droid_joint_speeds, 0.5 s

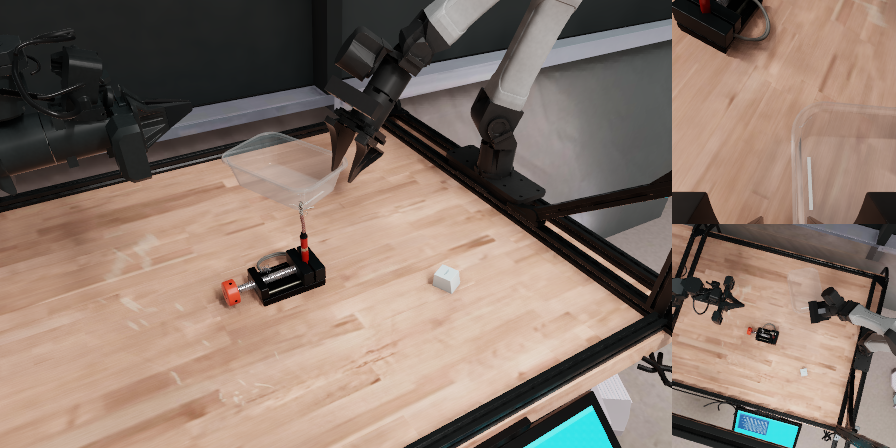R joints -28 72 29 -12 -22 -51, 258 -103 57, 64 8 -76, 40 -88 25, 34. Camera 676 622 545, -39 -71 -59, -88 48 0

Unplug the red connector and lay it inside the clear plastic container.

[0.75, -0.16, -0.30, 0.90, 0.28, 1.14, 0.54]
